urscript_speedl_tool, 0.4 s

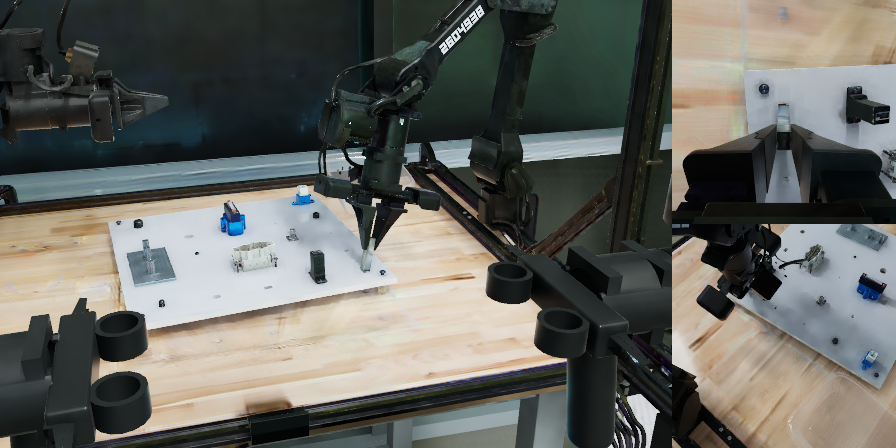R 46 453 990, -17 95 -26, -92 -25 -30, 10. Camera 523, 0 39 92, 100 1 0

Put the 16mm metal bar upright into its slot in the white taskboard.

speedl(in_tool([0.013, 0.015, 0.010, 0.29, -0.21, -0.01]), a=5)
rq_move(255)
